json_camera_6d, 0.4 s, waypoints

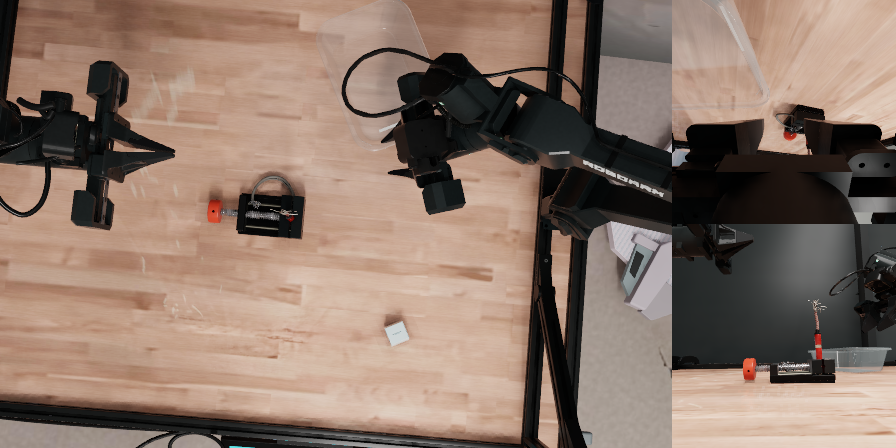R 80 -96 962, -68 17 72, 21 98 -2, 41. Camera 1054, 0 -8 -100
{"arm": {"position": [0.080, -0.096, 0.962], "rotation": [0.704, -0.139, 0.697, 0.215, 0.976, -0.022], "gripper": 0.041}}

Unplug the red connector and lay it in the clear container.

{"arm": {"position": [-0.029, -0.015, 0.974], "rotation": [0.390, 0.048, 0.920, 0.038, 0.997, -0.069], "gripper": 0.041}}
